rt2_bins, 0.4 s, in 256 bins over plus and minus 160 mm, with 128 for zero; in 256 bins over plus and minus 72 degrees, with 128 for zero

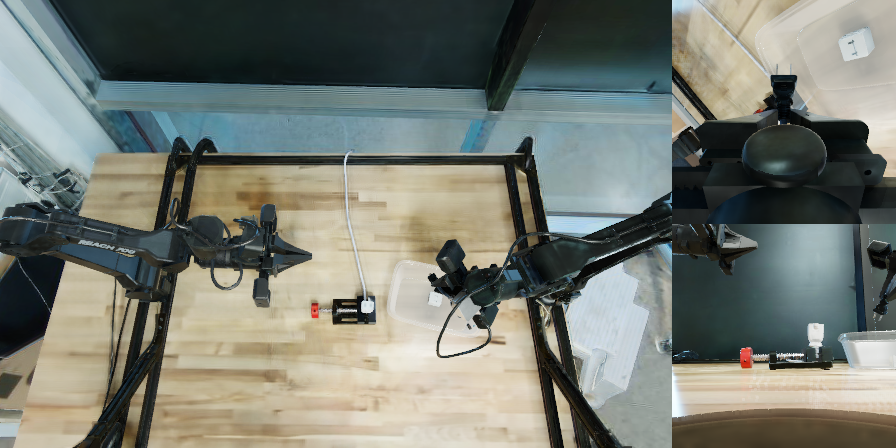R 273 24 140, 64 -17 -75, -55 59 -60, 10. Camera 467 295 1034, 2 -42 -91, -100 -2 -2

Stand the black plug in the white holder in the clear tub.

0 125 126 122 175 129 75 255
